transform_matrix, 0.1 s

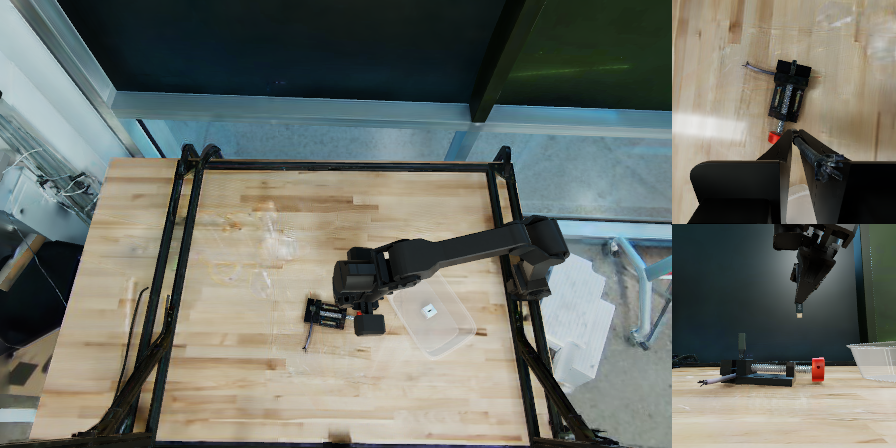R 438 66 135, 36 3 -93, 10 -100 0, 4. Camera 475 302 1038, 0 -42 -91, -100 -2 0
matrix: 0.928 0.095 0.360 0.438 0.090 -0.995 0.031 0.066 0.361 0.004 -0.932 0.135; gripper: 0.004

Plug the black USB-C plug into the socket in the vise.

matrix: 0.929 0.001 0.371 0.476 -0.001 -1.000 0.005 0.067 0.371 -0.005 -0.929 0.132; gripper: 0.000
